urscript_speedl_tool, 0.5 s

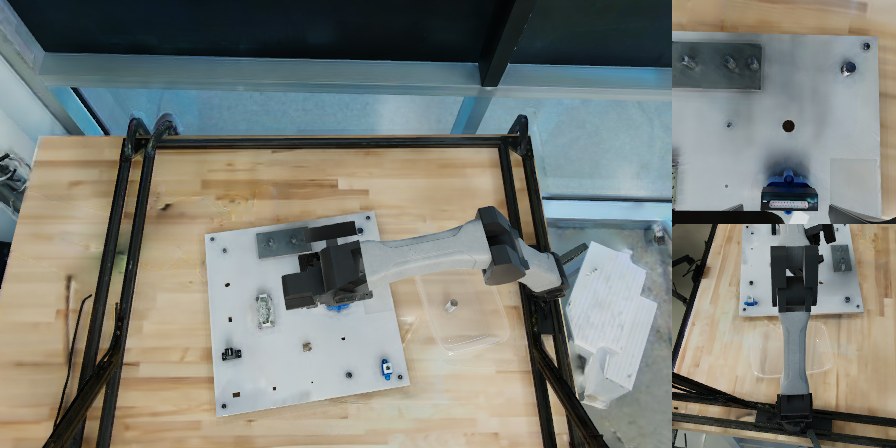R 12 970 263, -7 91 41, 98 -1 18, 74. Camera 1072, 1 92 39, 100 -1 0

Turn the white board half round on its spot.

speedl(in_tool([0.001, 0.000, -0.001, 0.01, -0.01, 0.00]), a=5)
rq_move(1)
